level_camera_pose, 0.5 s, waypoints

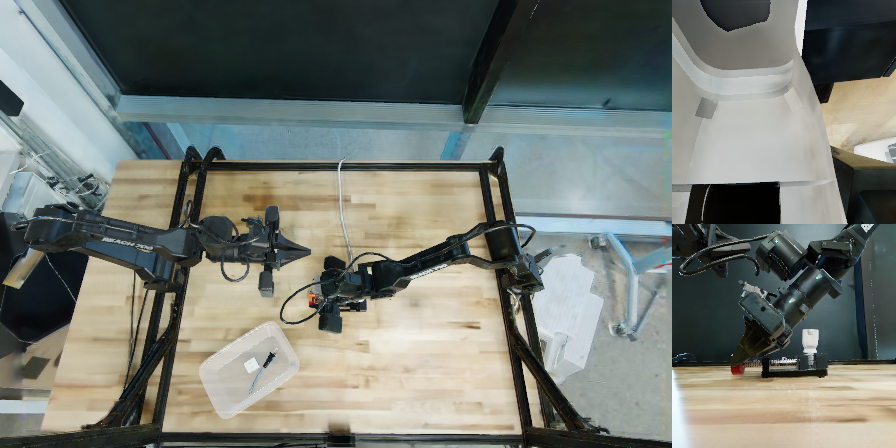R -57 1001 245, -70 72 1, -7 -5 -100, 36. Camera 1029, 0 91 42, 100 0 0
R486750311430572501493495400036

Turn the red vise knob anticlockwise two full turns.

R486750311430572502498501400045
